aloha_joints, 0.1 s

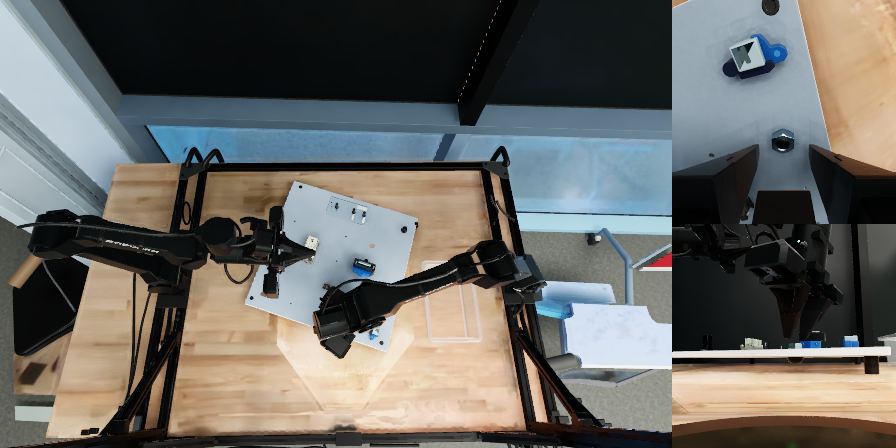R joints 17 129 106 -61 8 51, 450 111 58, 15 -10 -98, 58 82 1, 39. Camera 494 298 1048, -1 -41 -91, -100 0 2
[0.291, 2.244, 1.855, -1.059, 0.141, 0.898, 0.49]

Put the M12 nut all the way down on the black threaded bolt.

[0.293, 2.174, 1.858, -1.126, 0.141, 0.899, 0.51]
